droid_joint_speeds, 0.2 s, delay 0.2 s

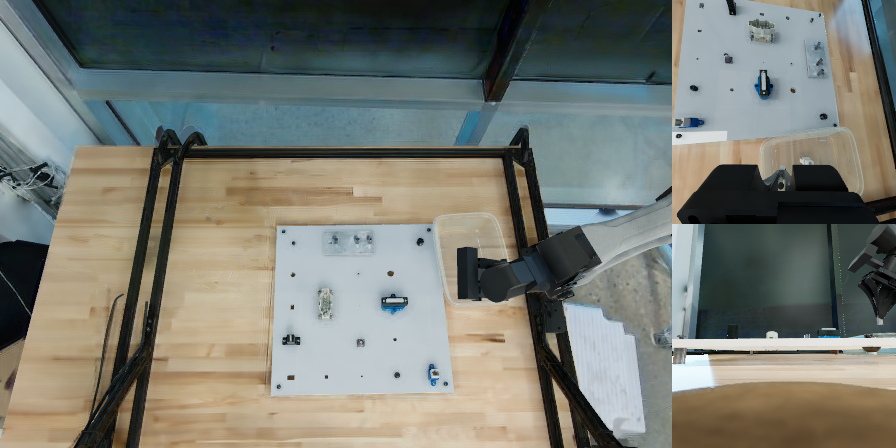R joints 19 56 44 -55 19 15, 185 18 118, 47 -18 -86, -5 -98 18, 7. Camera 485 283 1040, -1 -40 -92, -100 0 1

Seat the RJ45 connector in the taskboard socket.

[0.44, 0.67, 0.45, -0.12, 0.15, 0.27, 1.00]
